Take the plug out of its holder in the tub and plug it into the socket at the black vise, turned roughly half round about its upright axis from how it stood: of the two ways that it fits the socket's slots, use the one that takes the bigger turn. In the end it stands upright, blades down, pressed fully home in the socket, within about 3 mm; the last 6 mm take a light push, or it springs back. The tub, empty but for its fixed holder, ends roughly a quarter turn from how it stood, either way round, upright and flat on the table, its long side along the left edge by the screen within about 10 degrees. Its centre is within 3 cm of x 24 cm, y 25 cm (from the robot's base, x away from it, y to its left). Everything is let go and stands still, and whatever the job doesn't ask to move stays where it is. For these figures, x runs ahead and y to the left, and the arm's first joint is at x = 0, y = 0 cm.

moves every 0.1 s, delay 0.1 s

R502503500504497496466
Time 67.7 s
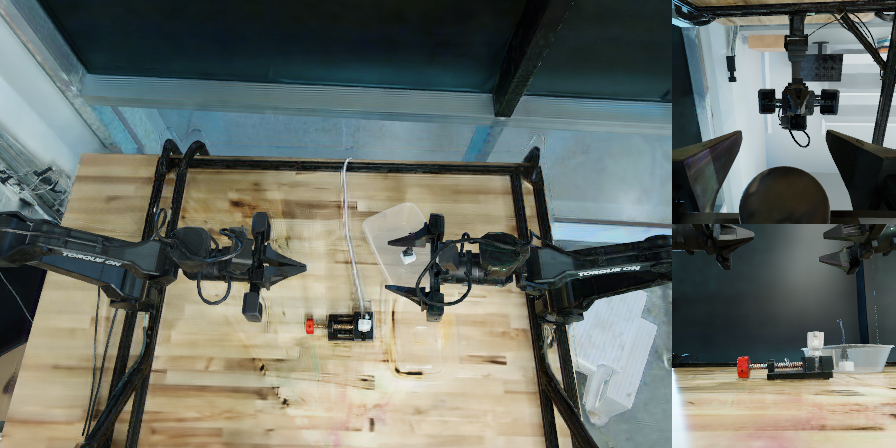C566 R525706323401512510490499401080

R504507500508495493466
R507511501512492490478
R508514502513491488500
R509514503514491488500
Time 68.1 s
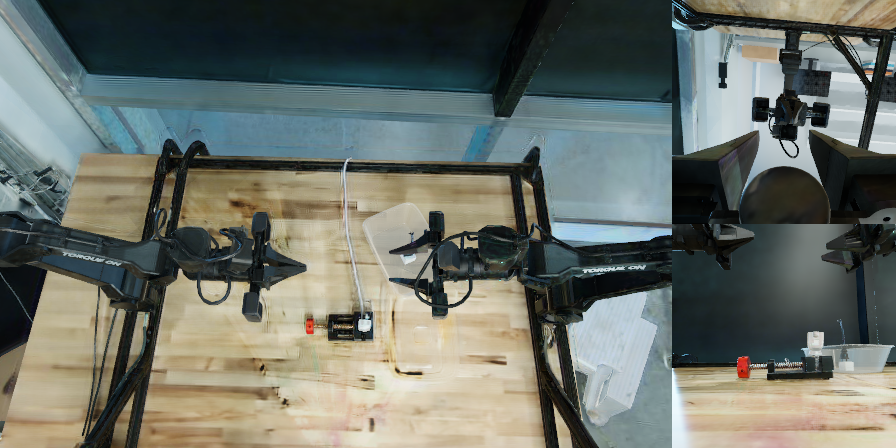C566 R527709323402521504499510401047

R509515503514491488500
R509515504513491488500
R509514505513491488500
R508515505514491488500
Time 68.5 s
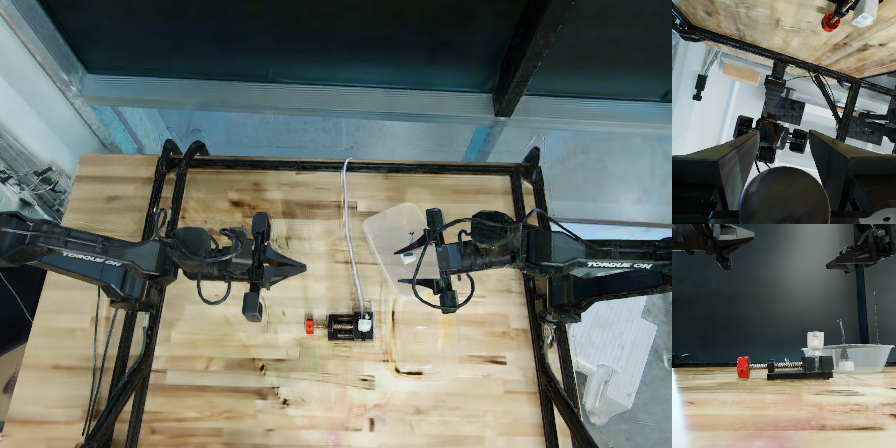C566 R531714325408538496515527405047

R508514505514491488500
R508514505513491488500
R509515505513491487500
R508515506514491487500
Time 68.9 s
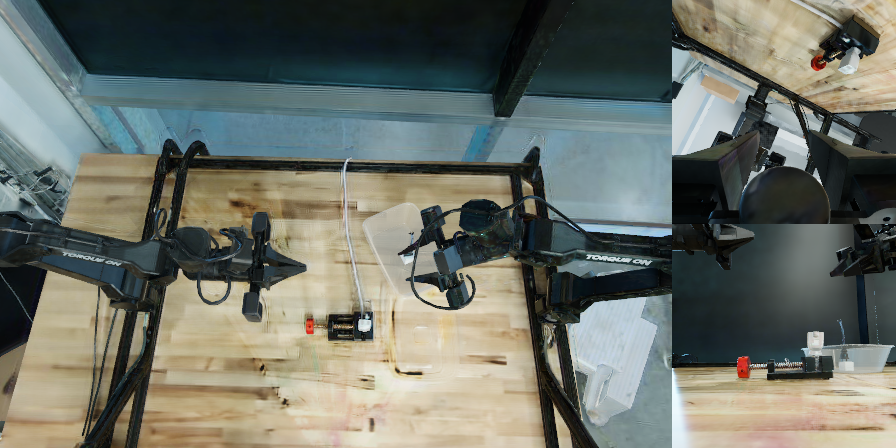C566 R535720327416554493532539414047

R508515506514491488500
R508515507513491488500
R508515507513491488500
R507514507514491488500
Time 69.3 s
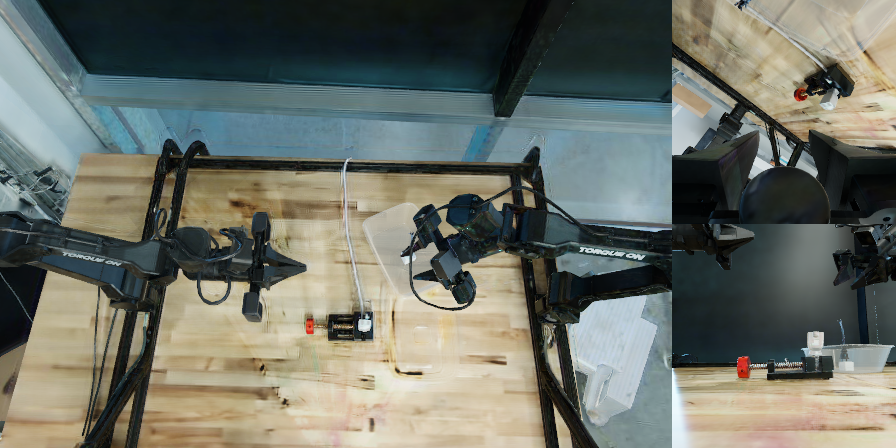C566 R538725329428569493551546427047

R507515507514491488500
R507515507514491488500
R507515508513491488500
R506515508513491487500
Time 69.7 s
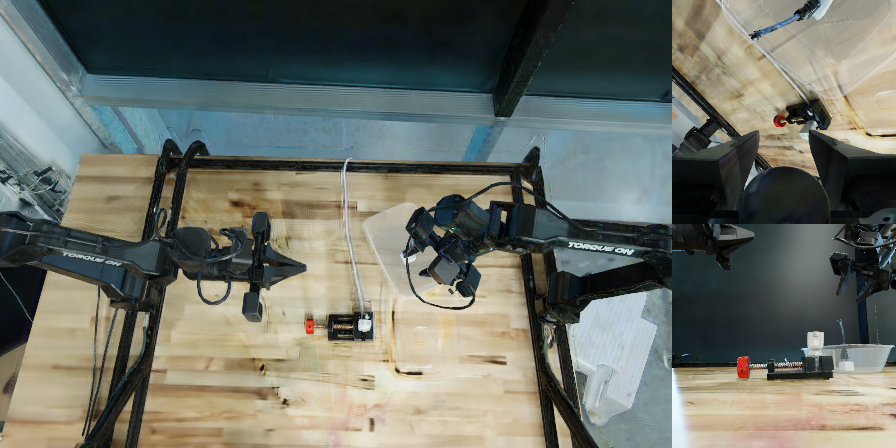C566 R541731332441581498567548444047

R506514508514491488500
R506515507514491488500
R506515508514491488500
R505515508513491487500
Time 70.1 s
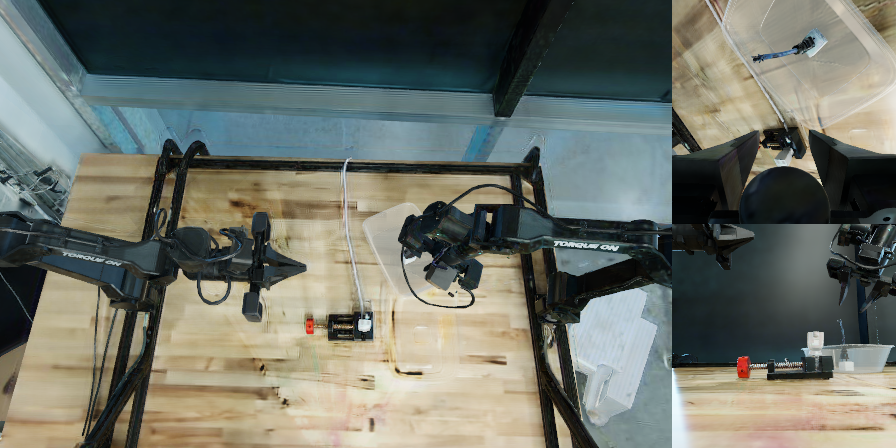C566 R544736335455589507582544462047

R504514509513491488500
R503514509514491488500
R503514508514491488500
R502512507514491488500
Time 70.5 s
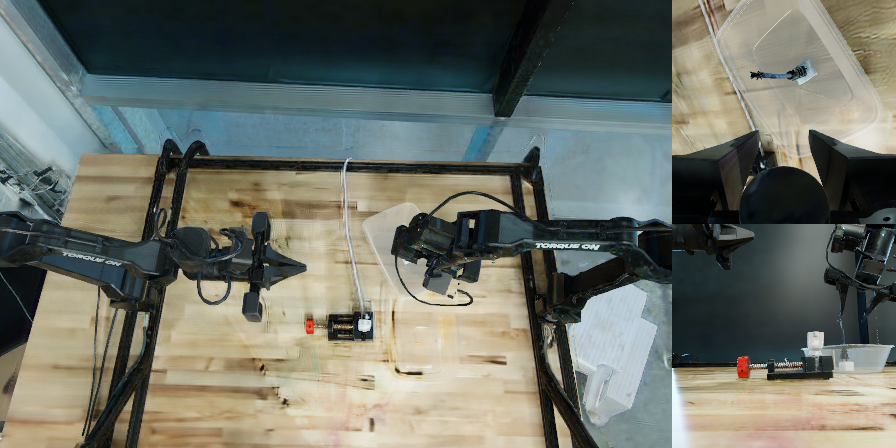C566 R546742338469593518592534481047

R502510506513492489500
R501506504508494492500
R501506503507495493500
R500506504508495492500
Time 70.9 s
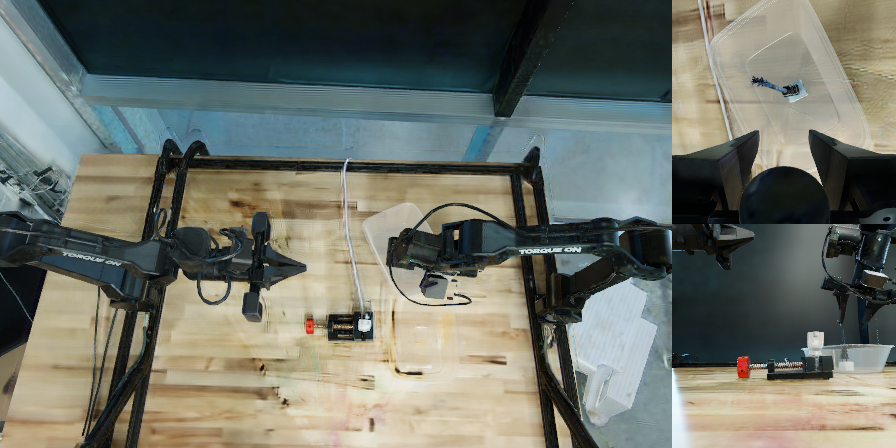C566 R546745341480593529597523495047

R501506504509494492500
R501504504511493491500
R501505504513492489500
R500504502508495492500
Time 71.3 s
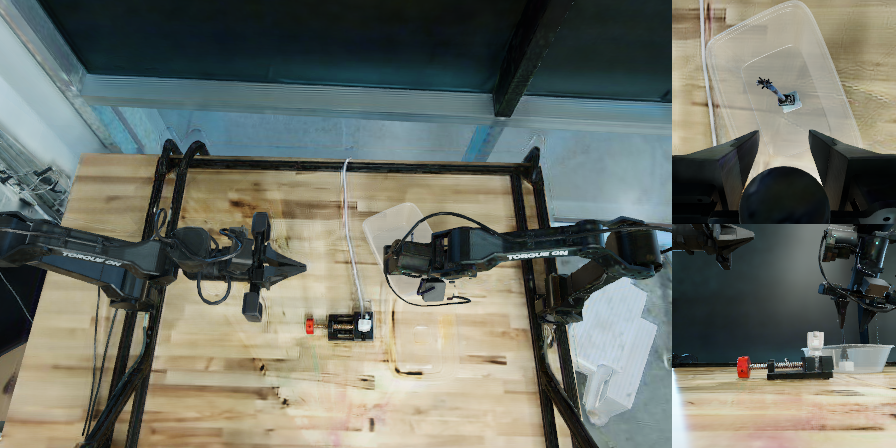C566 R547747342488591540599511506047

R500503501506496493500
R500502502508495493500
R501501502506496495500
R501501501502498498500
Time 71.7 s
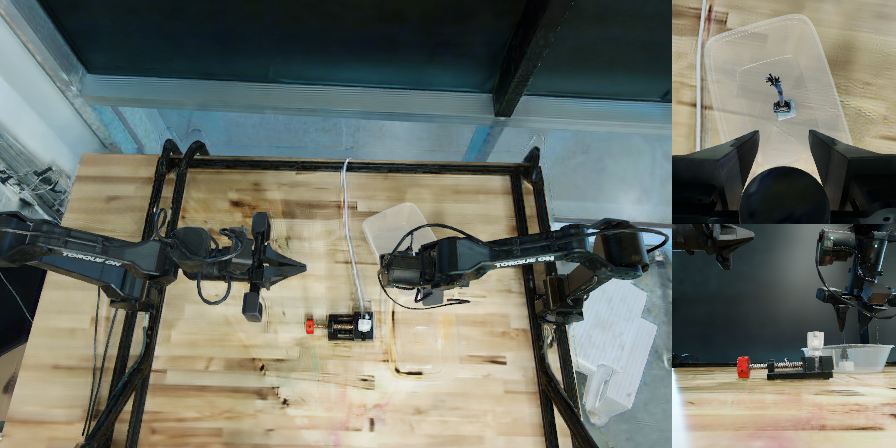C566 R547748343493587549599500514047

hold
hold
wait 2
R497511505
R495522511
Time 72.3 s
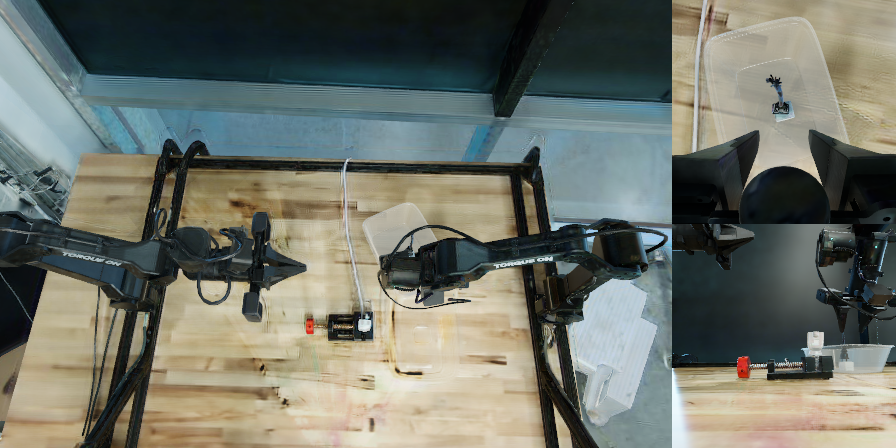C566 R547749343494587549599499515047

R495527514500500501500
R496525513
R497521511500500500492
R498517509500500499492
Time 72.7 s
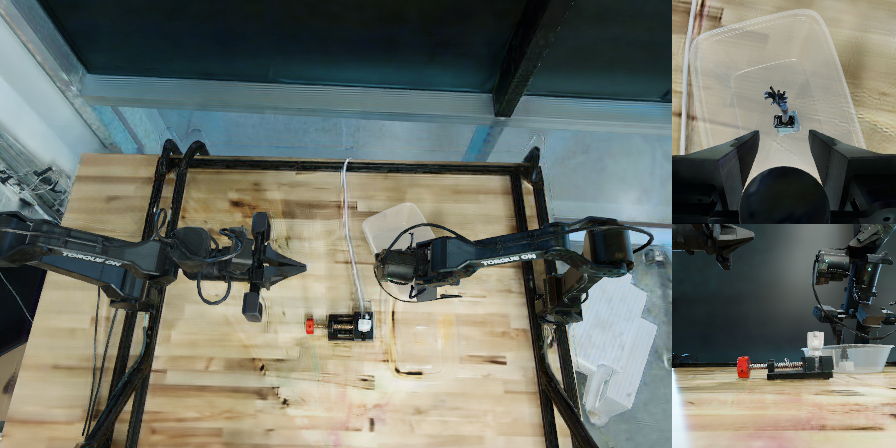C566 R545758348493587549599500515046

R498511507501500500491
R499508505501500500495
R500504502
R500502501
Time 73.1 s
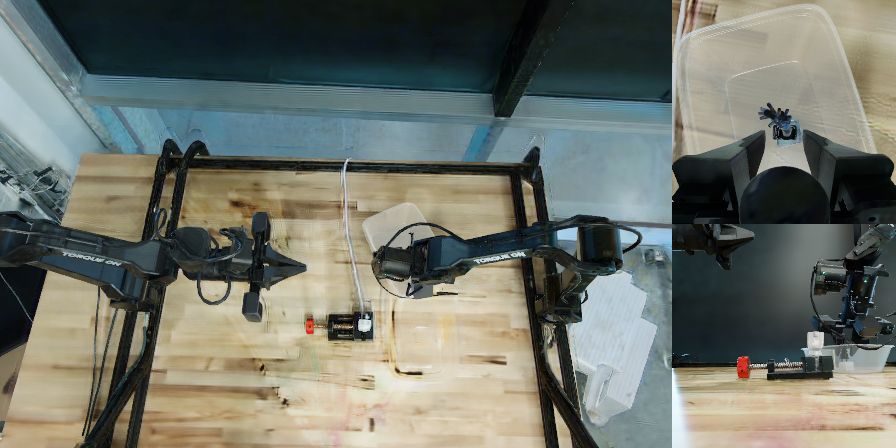C566 R545762351493587549599500515036

R500501500500500500465
R500500500500500500465
R500500500500500500478
R500500500500500500482
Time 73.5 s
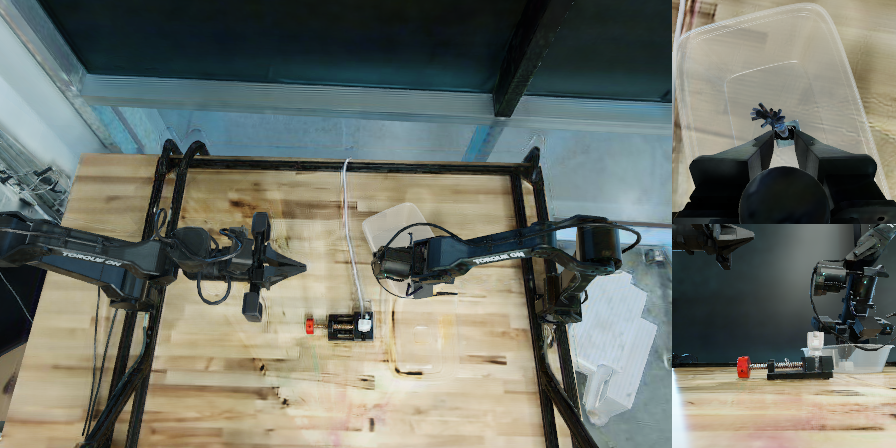C566 R544763351493587549599500515019

R501500500500500500482
R500500500500500500482
R501497500
R499493500
R499486500
R499480500
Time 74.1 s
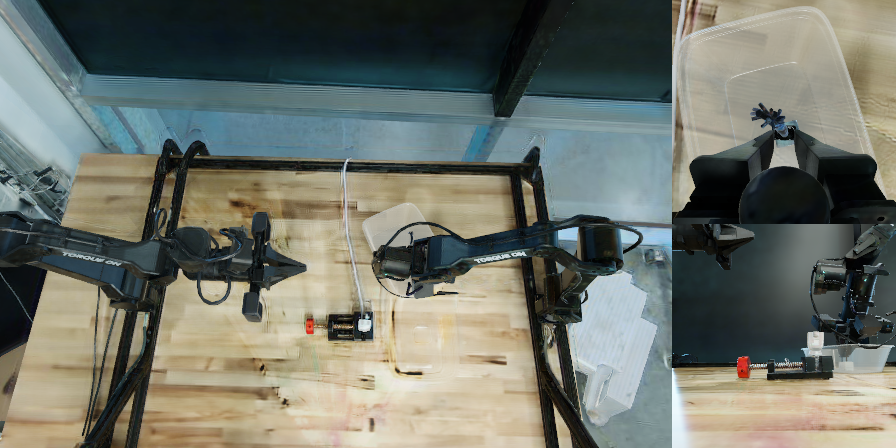C566 R545761351493587549599499515019

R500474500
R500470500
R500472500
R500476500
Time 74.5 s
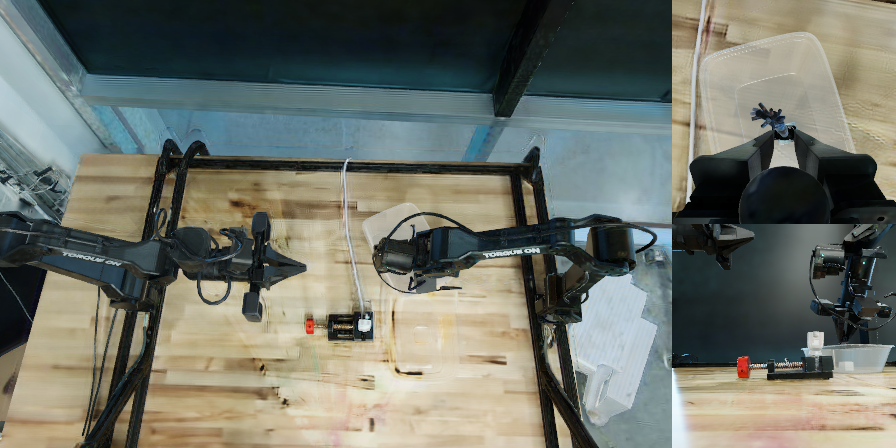C566 R544751351493587549599499515019

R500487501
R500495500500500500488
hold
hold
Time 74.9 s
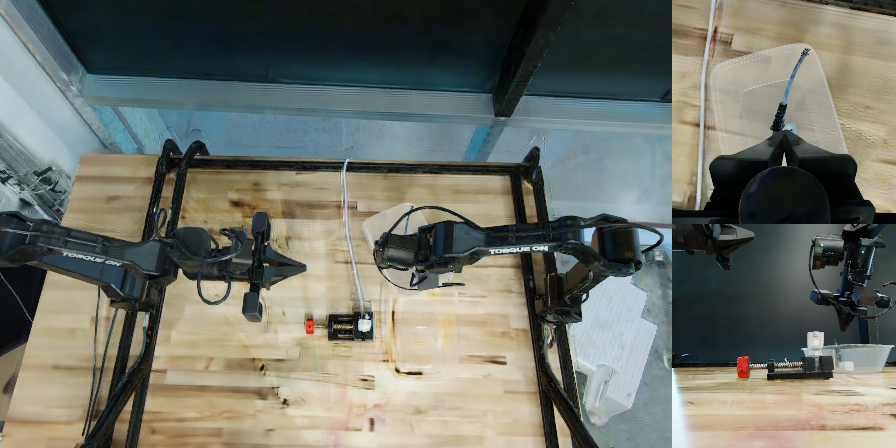C566 R544746351493587549599499515000

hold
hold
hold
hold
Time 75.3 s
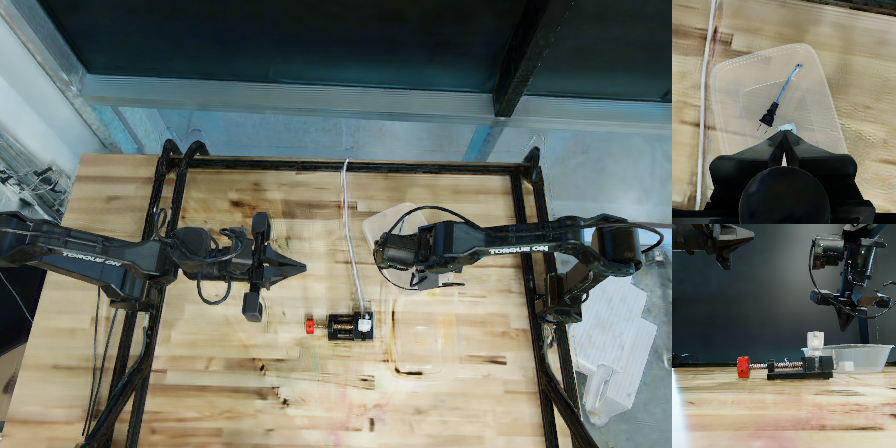C566 R544746351493587549599499515000

R500500500498514508534
R500501500496527516534
R500500500494541524526
R500501500494547527507
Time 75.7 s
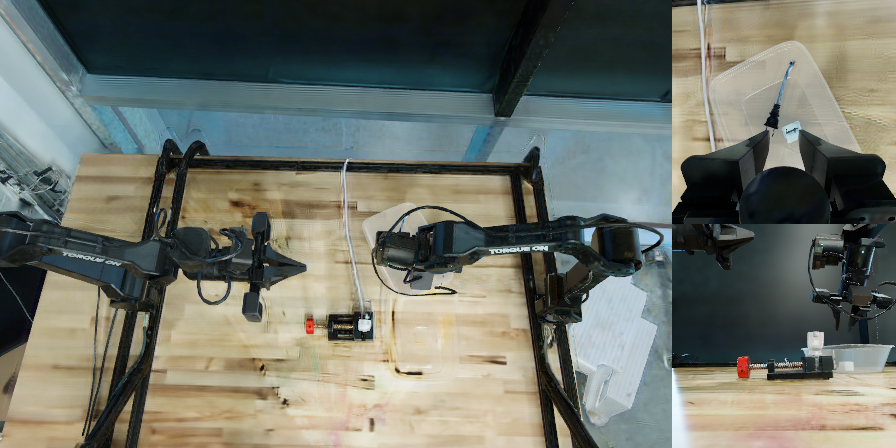C566 R544746351493587549599514491031

R500500500494550529500
R500500499493550530500
R501500500493550530500
R500500500493551530500
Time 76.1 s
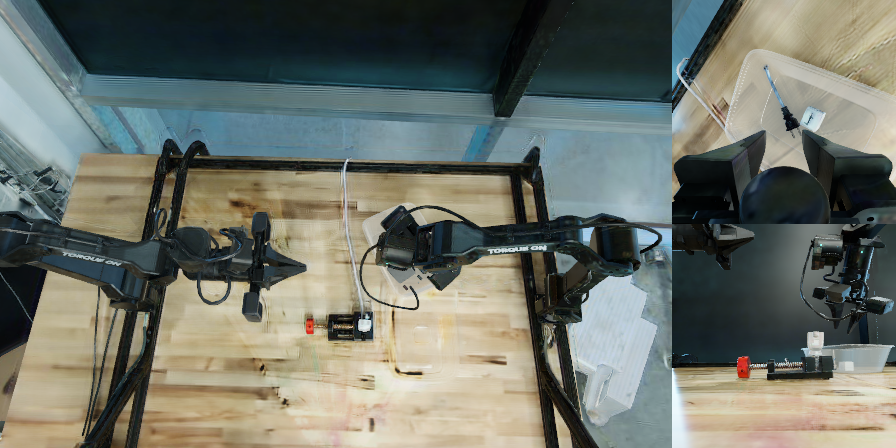C566 R545746351492587549558544431034

R500500500493550530500
R500500500493550530500
R500501500493550529500
R500500500493550529500
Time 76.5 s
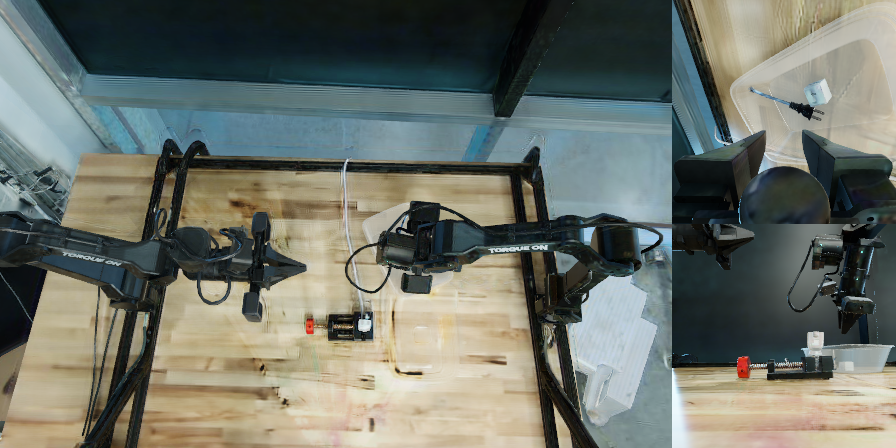C566 R545747350492586550480547414034

R500500500493551530500
R500500500493550529500
R500500500493550529500
R500500499493550530500
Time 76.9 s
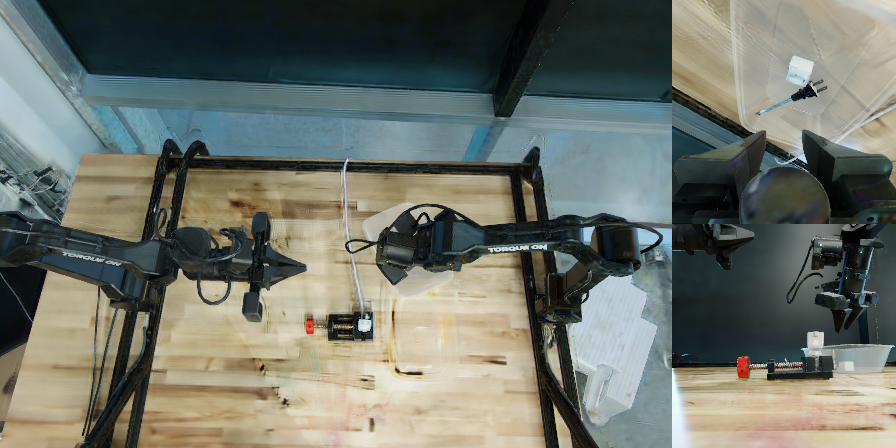C566 R544747350492586550415520452034

R499502501490534518500
R497504504486518507500
R495506506484509502500
R494508508484509502500
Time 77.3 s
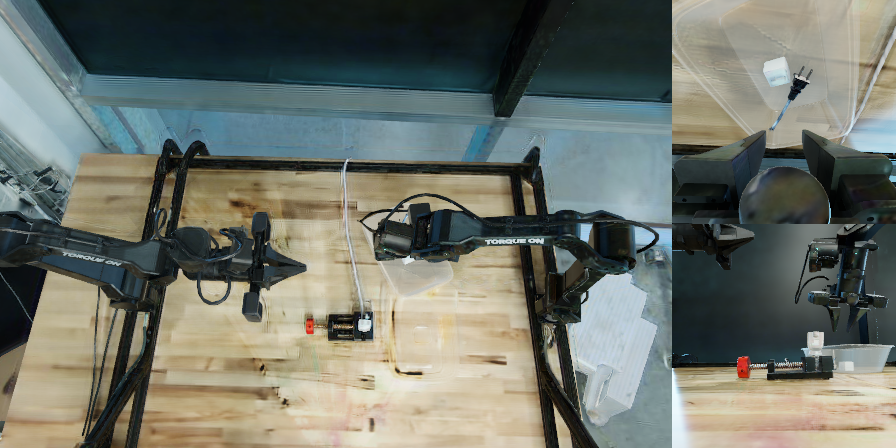C566 R543748351494591541400497492034

R494509509484509502500
R494509508484509502500
R494510508484509502500
R494510507484509502500
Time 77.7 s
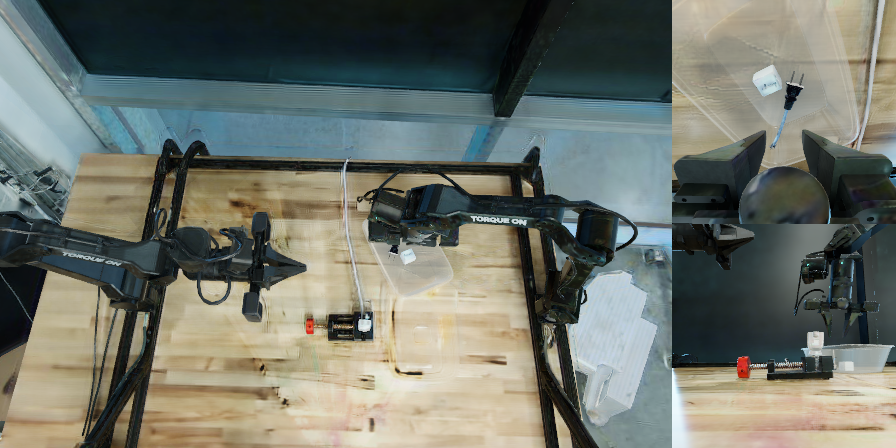C566 R541751355495598521400494506034

R495510506484509502500
R496509504485509502500
R497506501490506501500
R498505500491505501500
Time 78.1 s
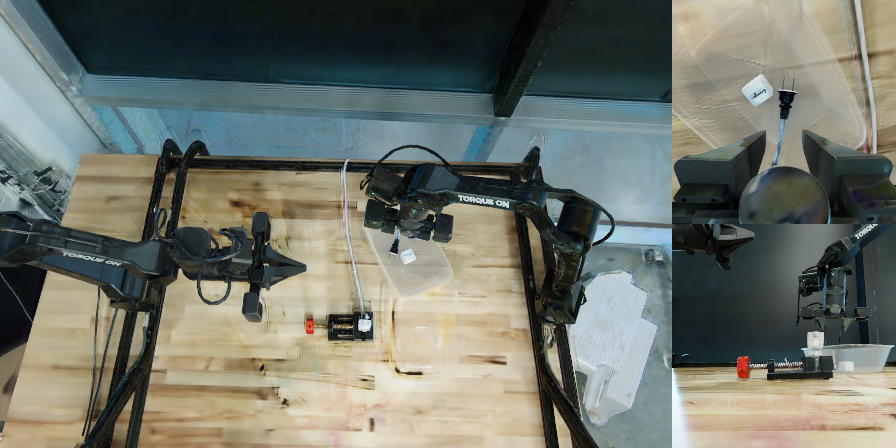C566 R540755357493600502402493520034

R498505501490506501500
R499506501489506501500
R499505500490506501500
R499505498489506502500
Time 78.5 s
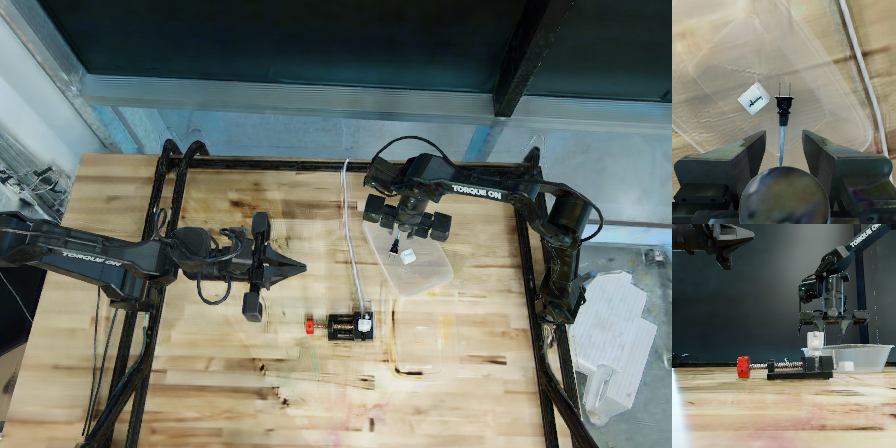C566 R539757357492599489404495529034

R498505498493504501500
R499504499
hold
hold
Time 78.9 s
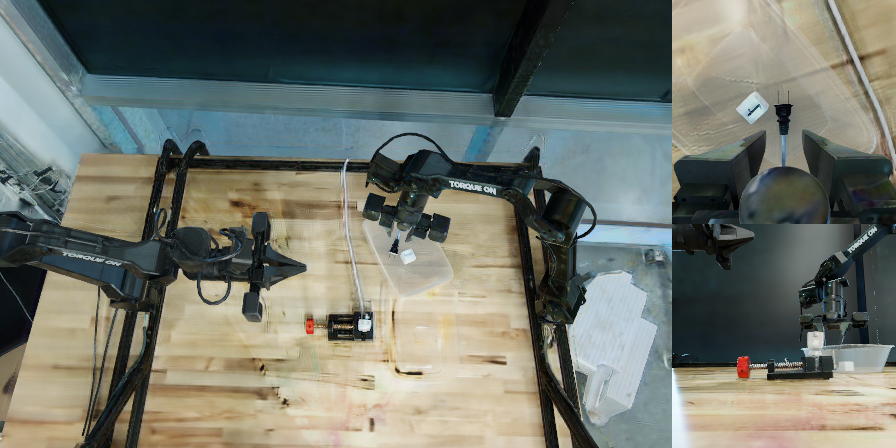C566 R538759357490598482406496533034

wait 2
R499507499499500499492
R499513497499500497492
R498516496499500497495
R498515496
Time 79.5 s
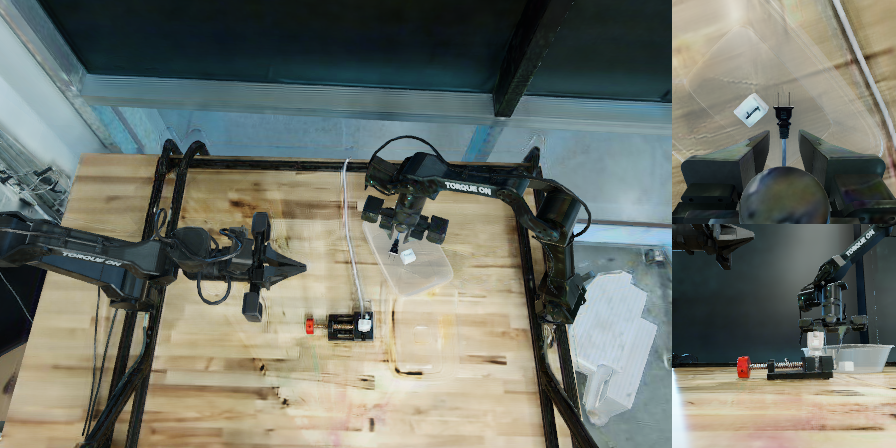C566 R538762356492598481406499534027

R499510498499500499500
R499508499
R500508499
R500508498
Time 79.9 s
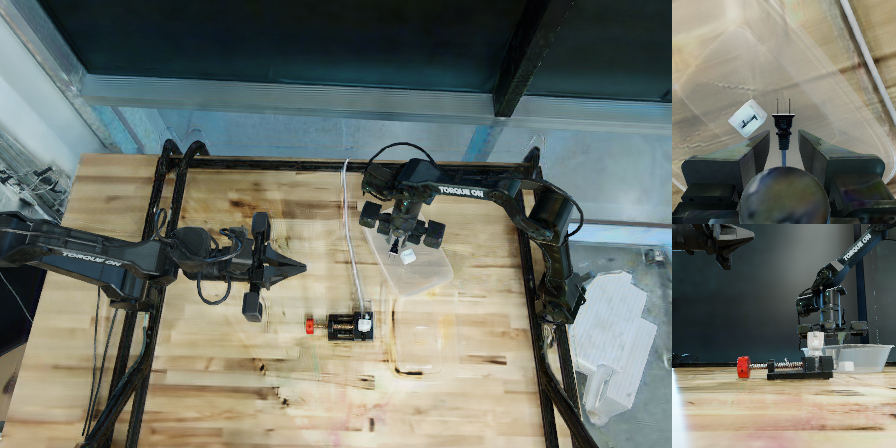C566 R538766355493598480406500533027

R499505499
R500505499
R500505500
R499505499
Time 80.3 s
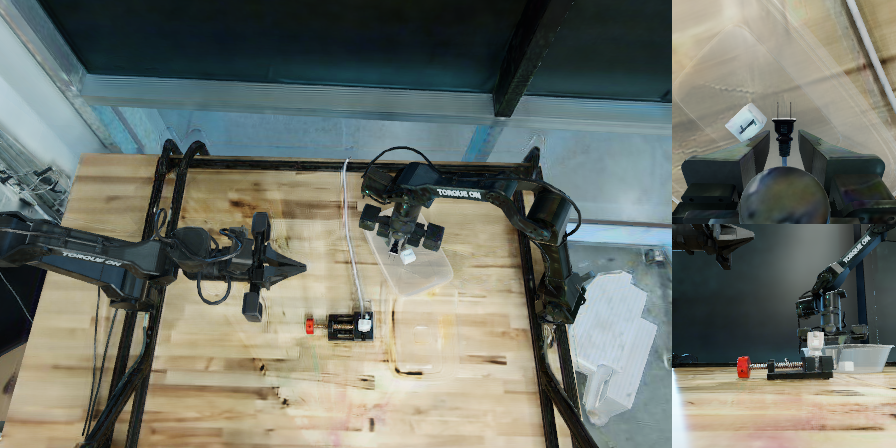C566 R538768355493598480406500533027

R499504499
R500504499
R500502500
hold
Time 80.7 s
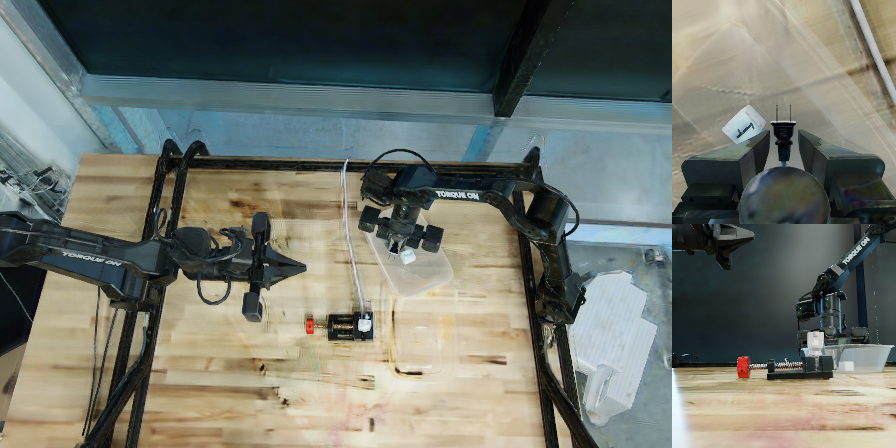C566 R537770354493598480406500533027

R500500500500500500474
R499500500500500500474
R500500500500500500483
R500500501500500500483
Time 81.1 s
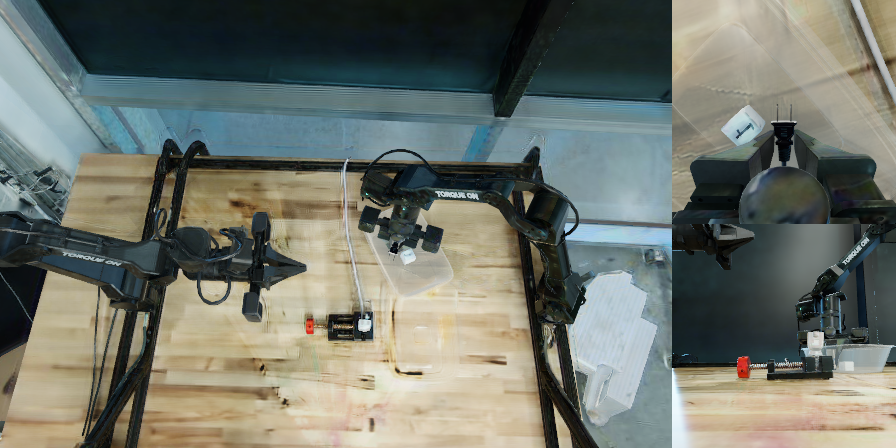C566 R537770354493598480406500533019

R500501500500500500483
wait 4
R501498500
R500495500
R500489500
R500485499
R500478500
R499475500
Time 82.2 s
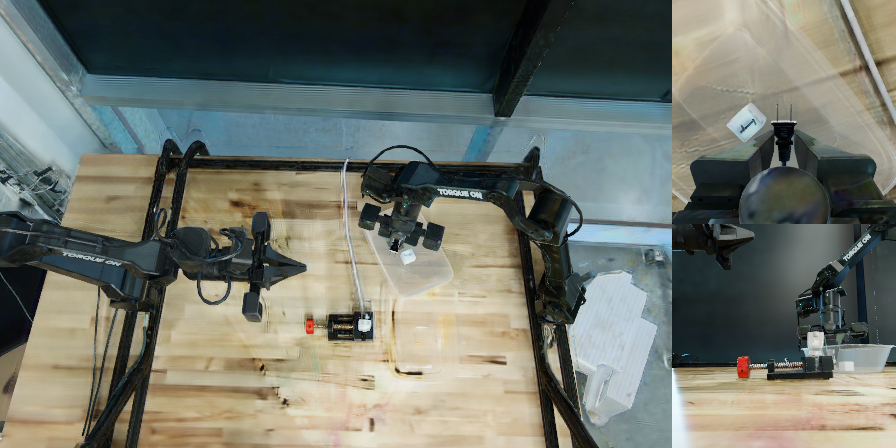C566 R537766354493598480406500533019

R499471500
R500471500
R500476500
R499480500
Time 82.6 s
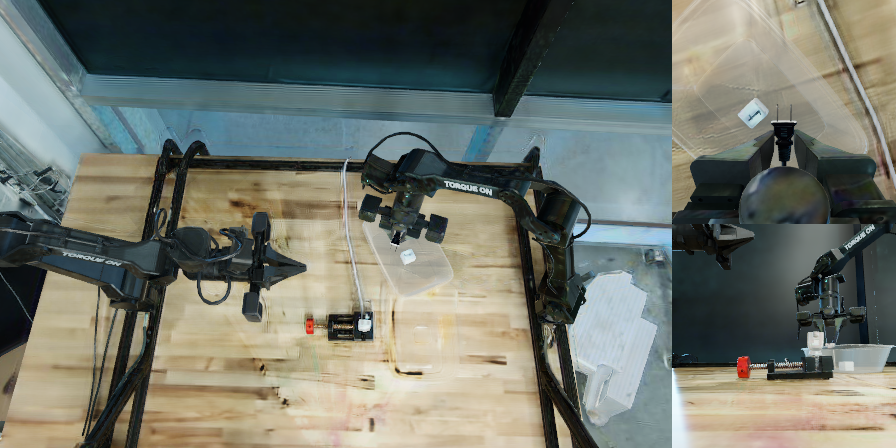C566 R537755355493598480406500533019

R499490500
R500496500
hold
hold
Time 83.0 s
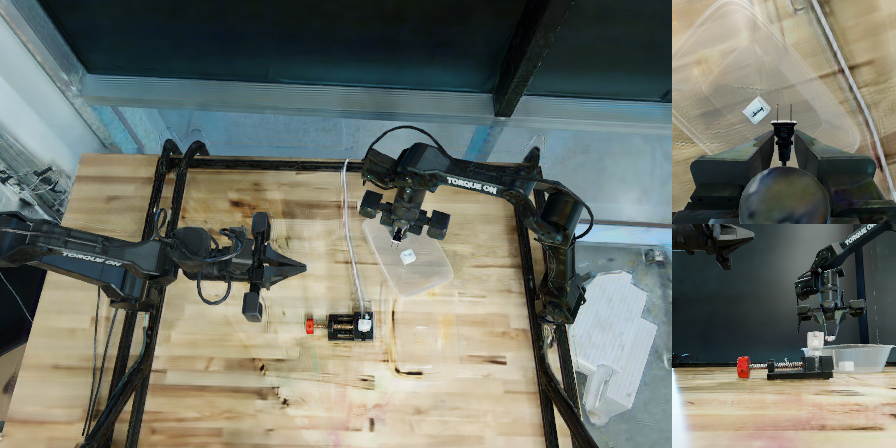C566 R537751355493598480406500533019

hold
R502498490505497501490
R503495480511494502490
R505494471514493502490
R506493467514493502490
R506494471512494502490
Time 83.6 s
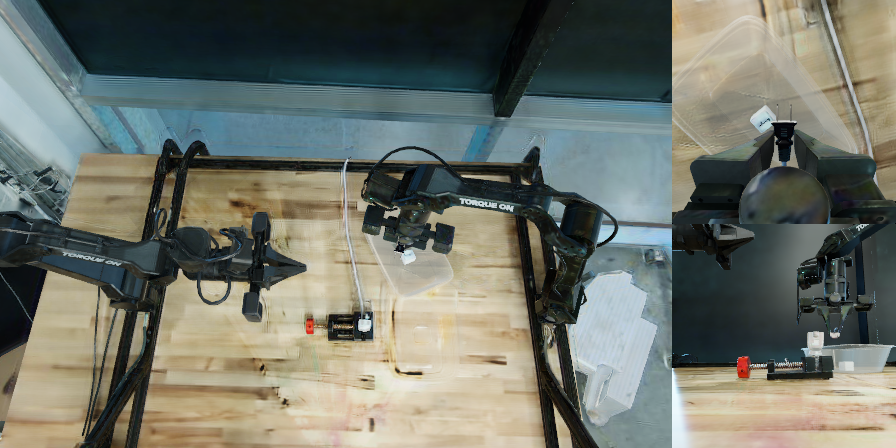C566 R538749346493600494403494525019

R506495471512494502490
R506496469513494503490
R505497470512494502490
R505497470512494502490
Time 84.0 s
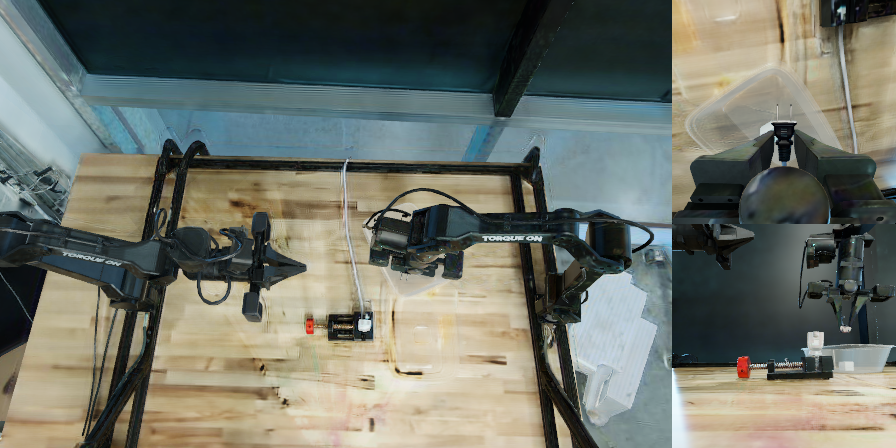C566 R540747333490599511402488514019

R507498468513493502490
R506498471511494502490
R505499471512494503490
R506500468514493503490
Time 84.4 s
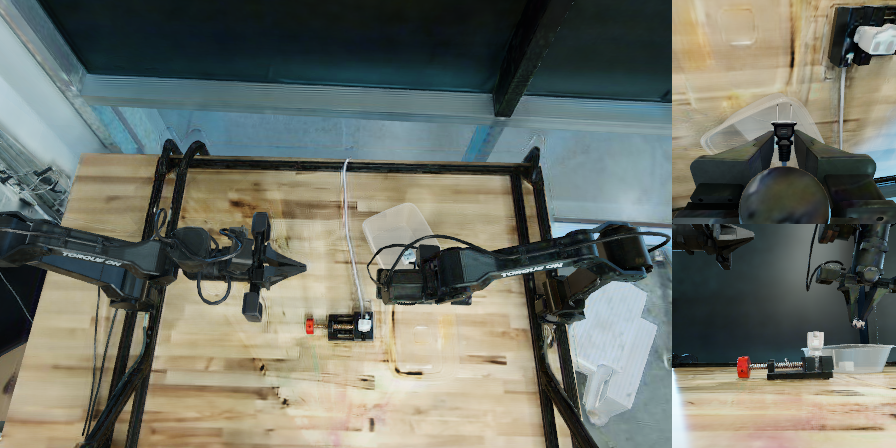C566 R542746322486595526401485503019

R505501474512494502490
R505503475512494502490
R505505471515492503490
R504503478511494502490
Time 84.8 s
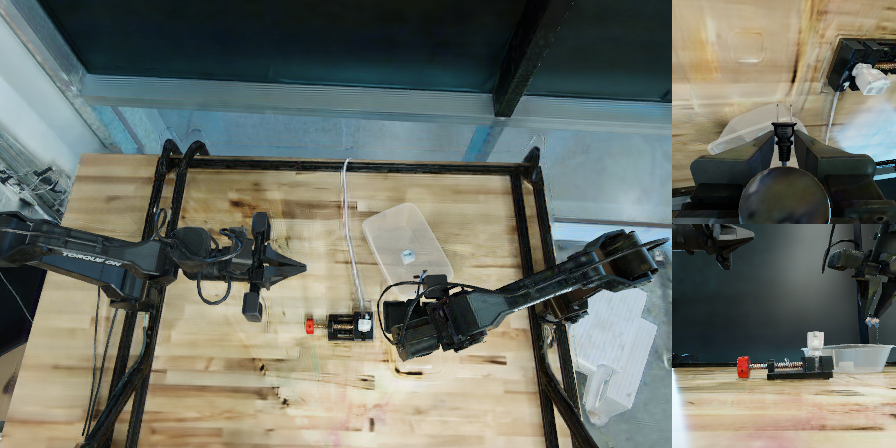C566 R544747310479589542402482490019

R503504480511495502490
R504507476515493503490
R504511472518490504490
R503512475518490504490
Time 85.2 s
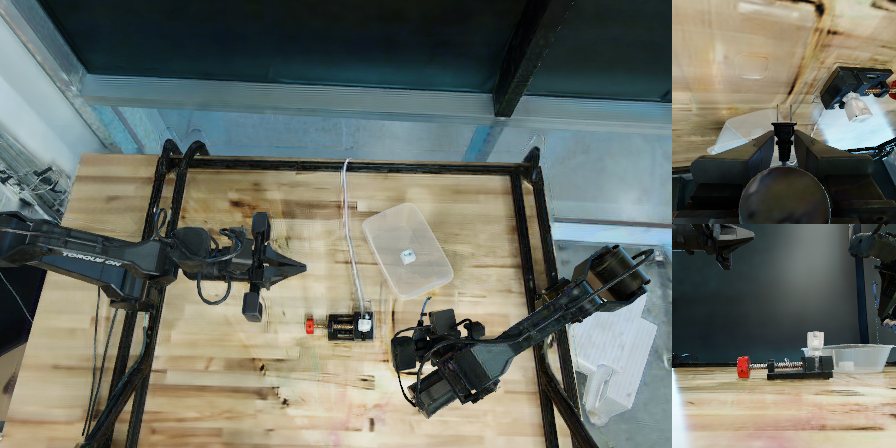C566 R546749301472578555405482476019

R502513480519491503490
R502515482519491503490
R502509490511495502490
R501509493510494502490
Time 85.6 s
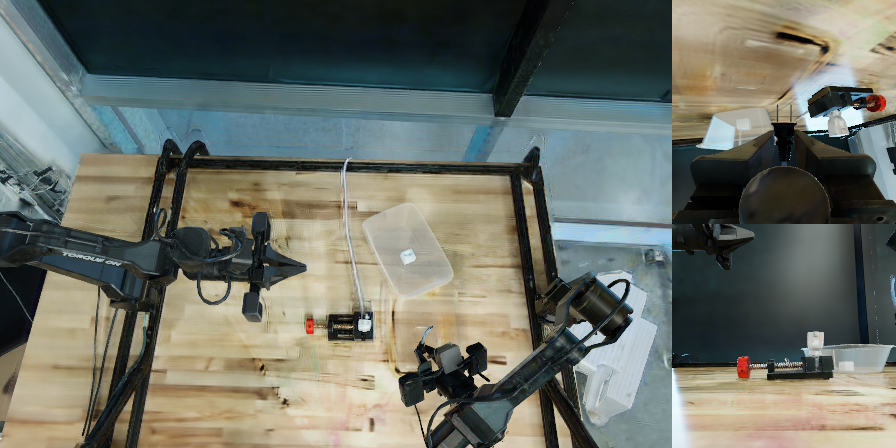C566 R546755293461562568409486460019

R499511493512493503490
R500510495511494502490
R500508497511495502490
R500508499512495502490
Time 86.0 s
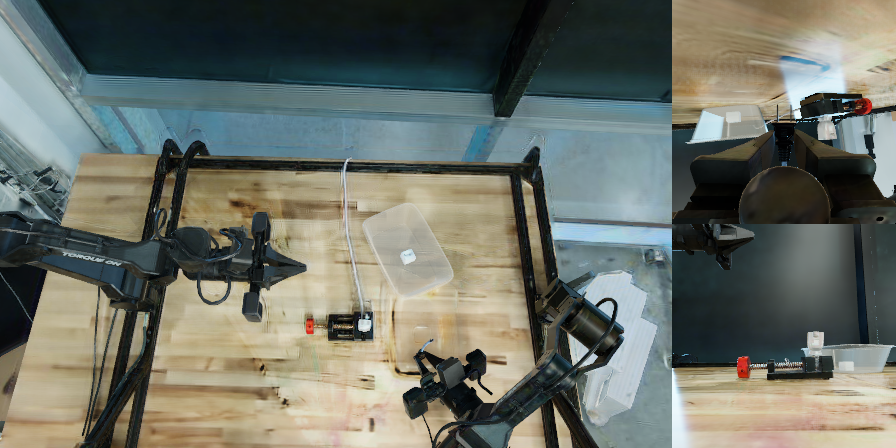C566 R546758291453550573413491451019

R500508497511494502490
R500505498506496501490
R500504500506497501490
R500504500507497501490
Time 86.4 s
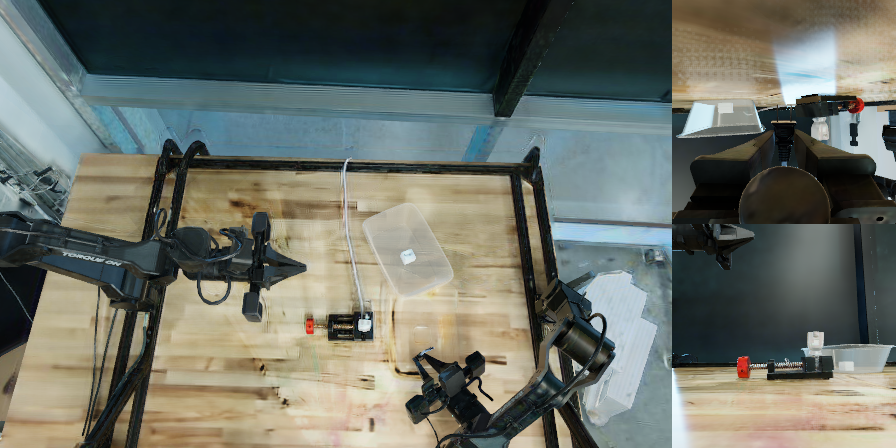C566 R546761290448540575417496444019

R500505499508496501490
R500504499505497501490
R500504500
R500504500
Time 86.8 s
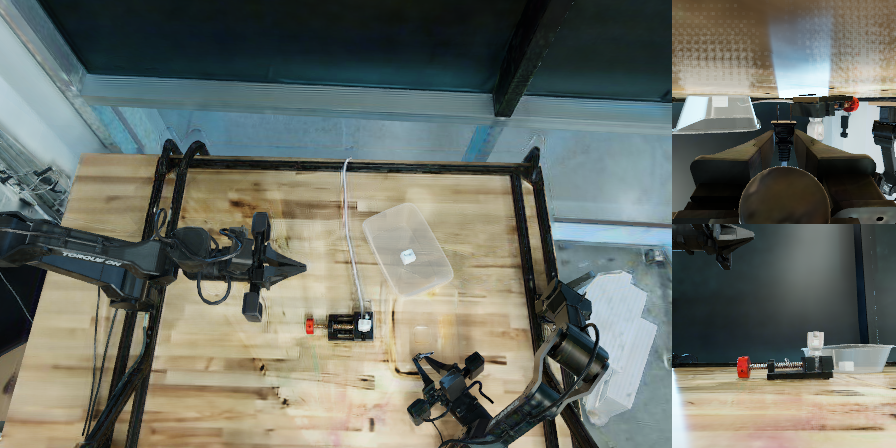C566 R546762290444533576420500441019

R500503500
hold
hold
hold
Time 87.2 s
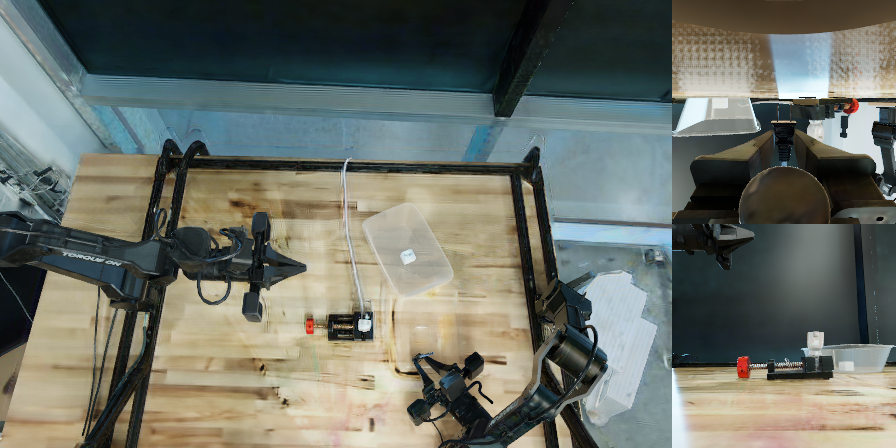C566 R546763290444533576420500441019

R500502500499500499490
R499504501497500499490
R499505500497500499490
R500504500
R500503500
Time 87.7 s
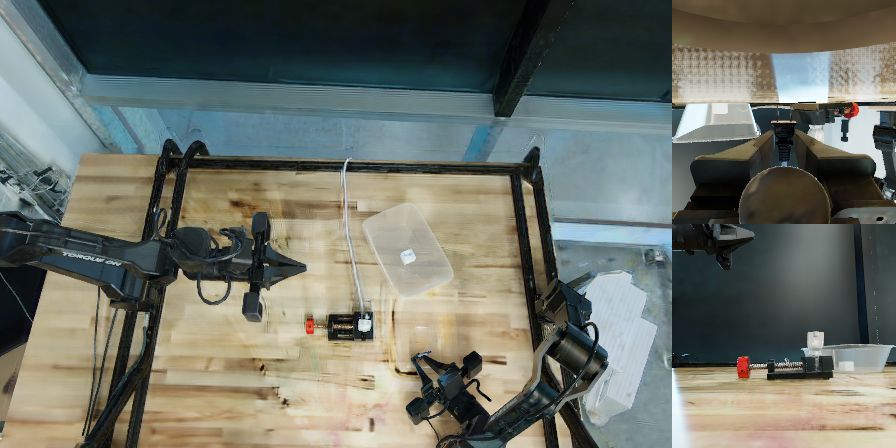C566 R546765291444536575420499441019

R500502500
R500502500
R500502500
hold
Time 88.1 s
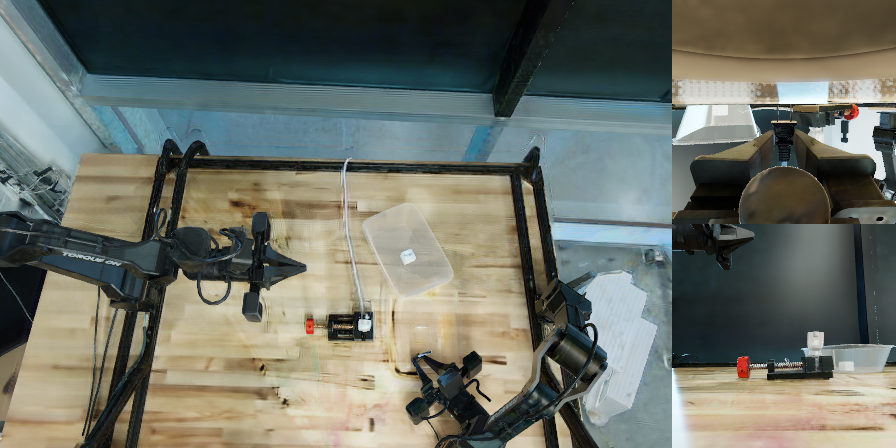C566 R546766291444536575420499441019

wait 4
R500501500
hold
hold
R500501500499500500533
R500501500499500500533
R500500500500500500527
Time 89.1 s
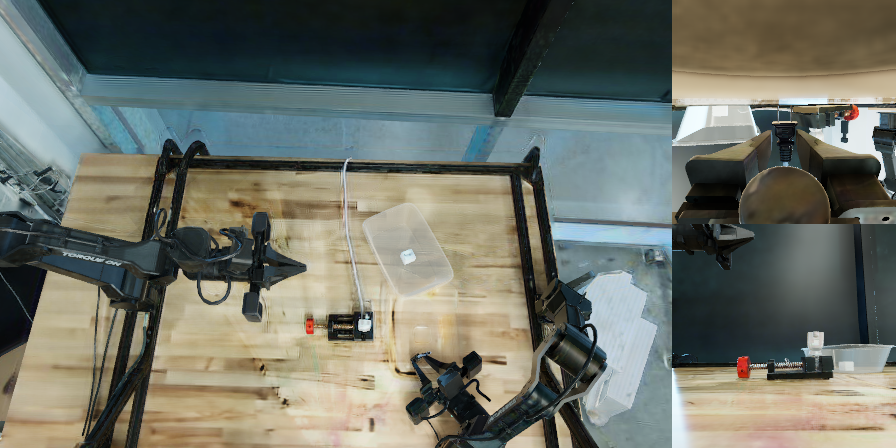C566 R546766291444536575420499441033

R499499500500500500508
hold
hold
hold
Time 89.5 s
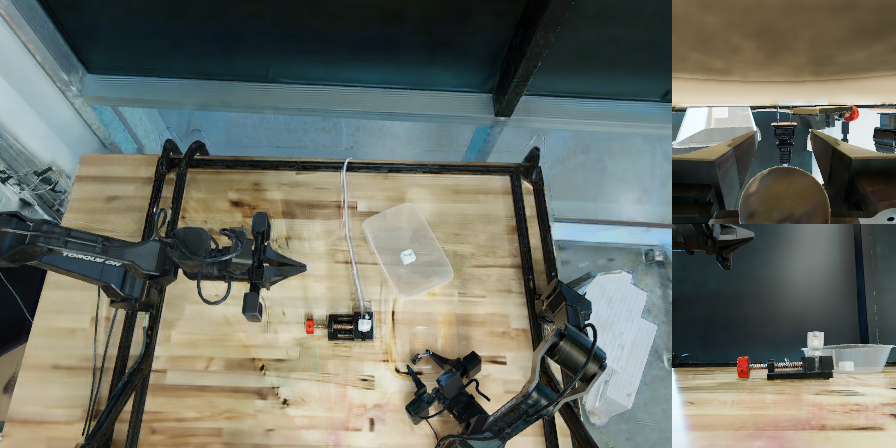C566 R546766291444536575419499441050

R501497499495499496500
R501495499491499493500
R501492498487499489500
R501489498486499488500
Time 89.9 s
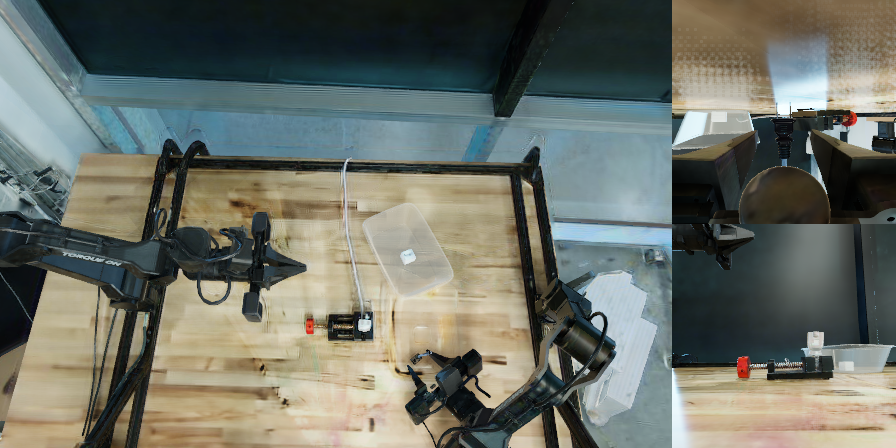C566 R546765290446546571420499440050

R501487498485499488500
R501489499485499487500
R501488498485498487500
R500488499485498487500
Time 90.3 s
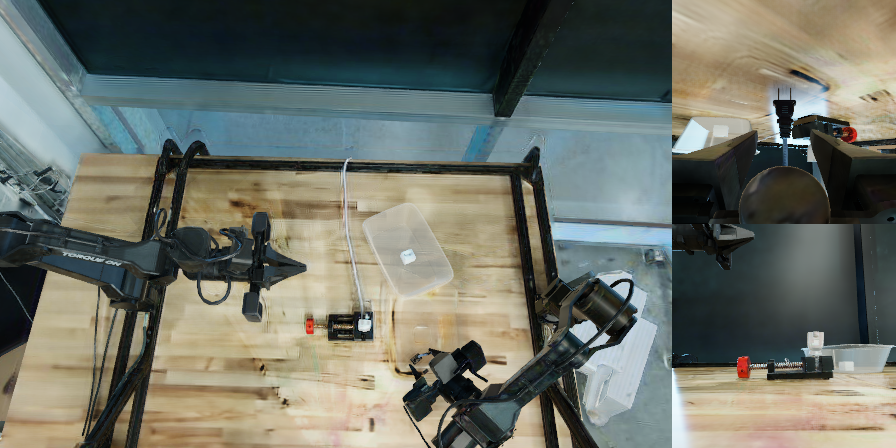C566 R547760290456568559420500440050

R499487500485499487500
R499487500485499488500
R499488501485499488500
R498488502484498488500
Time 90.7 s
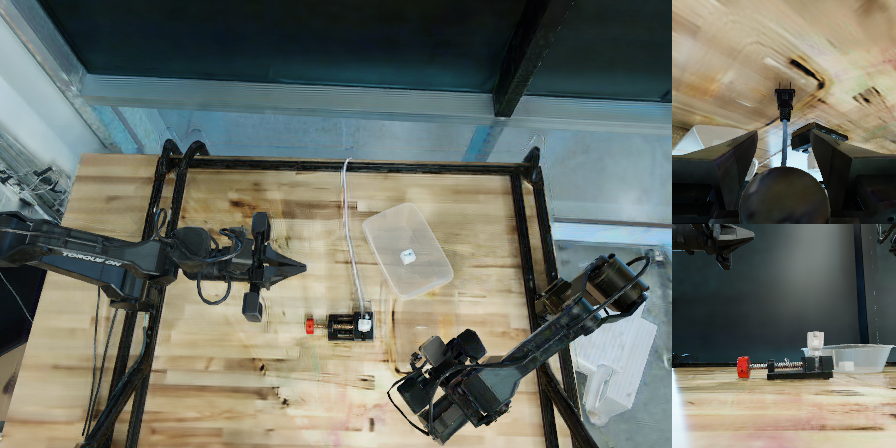C566 R547755290469585542421501439050

R496488503484498487500
R496489504485499487500
R495489505485499488500
R494492506485499487500
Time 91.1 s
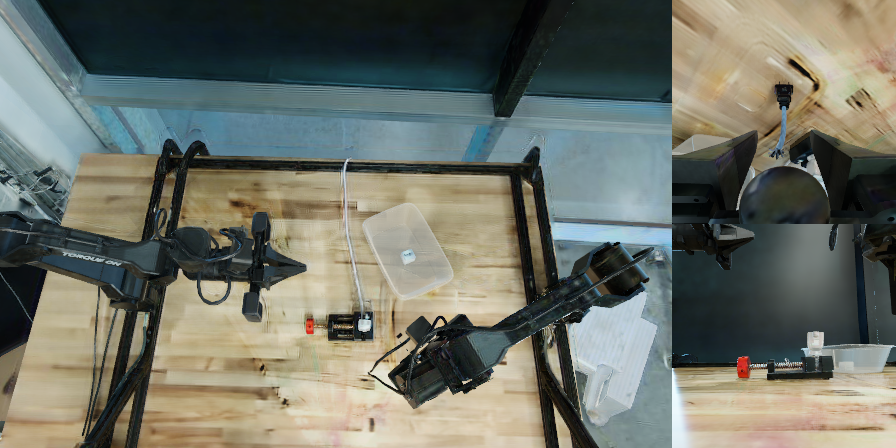C566 R545750291484596521421500438050

R493496507485498487500
R493498508485498487500
R493503507485498488500
R494505505485499489500
